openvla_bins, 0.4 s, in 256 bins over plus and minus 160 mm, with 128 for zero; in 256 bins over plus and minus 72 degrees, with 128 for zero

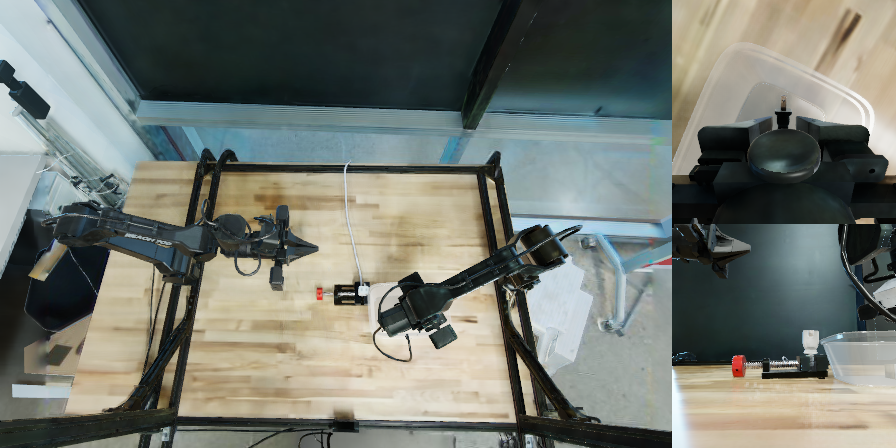R 245 231 979, 25 27 93, 45 81 -36, 24. Camera 1030, 0 -42 -91

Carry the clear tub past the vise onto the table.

128 123 115 129 122 132 78
